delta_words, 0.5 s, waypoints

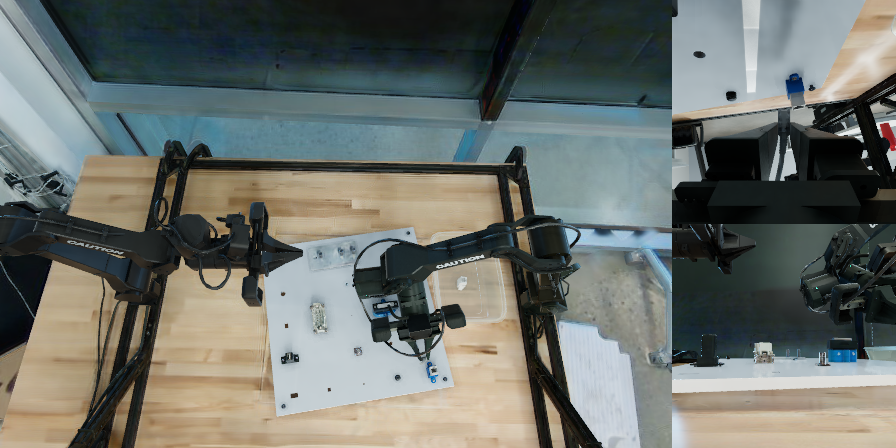R 191 952 162, 22 61 -76, 97 -18 14, 11. Camera 1043, 1 90 44, 100 -1 0

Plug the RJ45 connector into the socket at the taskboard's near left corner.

R right 8 near 6 tipnear 1 tipright 1 close 11
